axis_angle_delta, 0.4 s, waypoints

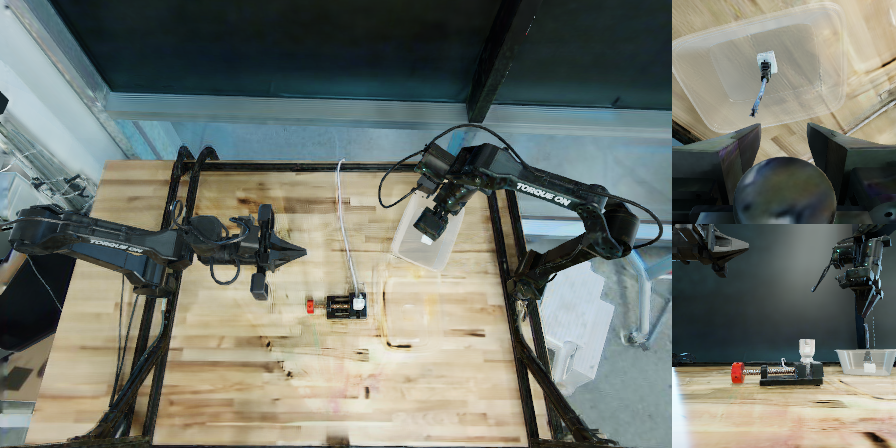R 239 -133 167, 16 -5 -99, 58 81 5, 40. Camera 472 302 1043, 0 -42 -91, -100 -1 0

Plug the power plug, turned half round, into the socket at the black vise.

position: -1.3 -1.2 -1.1; rotation: 0.30 0.92 -0.26 8.1; gripper: 3.5
